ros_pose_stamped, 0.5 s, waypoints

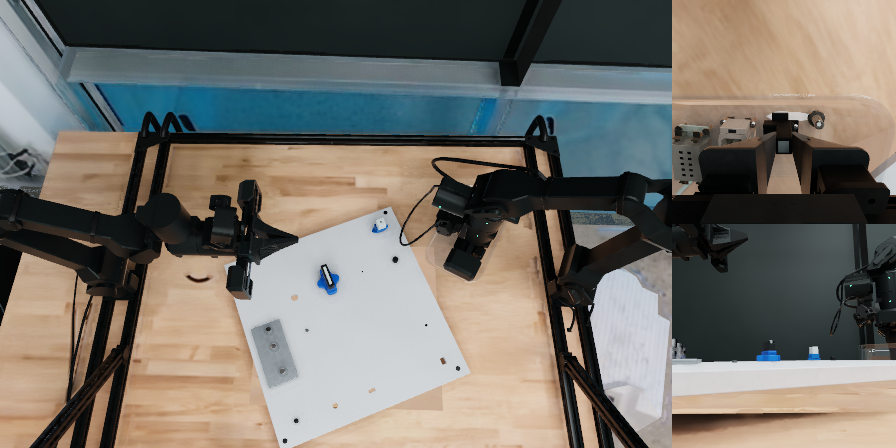R 197 -82 44, 0 0 -100, 47 88 0, 13. Camera 456 314 1014, 2 -42 -91, -100 -3 -1
pose: {position: {x: 0.1965, y: -0.0817, z: 0.0437}, orientation: {x: 0.240, y: 0.971, z: 0.001, w: 0.001}}
gripper: {position: 0.0131}

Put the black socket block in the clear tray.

pose: {position: {x: 0.1966, y: -0.0818, z: 0.0393}, orientation: {x: 0.239, y: 0.971, z: 0.000, w: 0.002}}
gripper: {position: 0.0000}
